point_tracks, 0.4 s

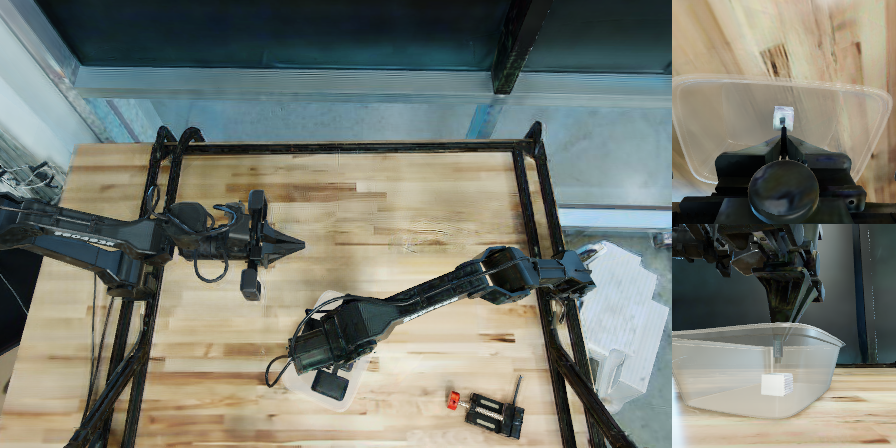R 7 252 940, -12 38 92, -34 85 -40, 7. Camera 1032, -2 -42 -91
0: (348.3, 342.1, 0.830)
1: (341.6, 344.6, 0.945)
2: (337.0, 357.7, 0.934)

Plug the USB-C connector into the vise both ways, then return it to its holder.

0: (348.8, 343.6, 0.838)
1: (341.7, 346.8, 0.953)
2: (338.2, 356.4, 0.945)
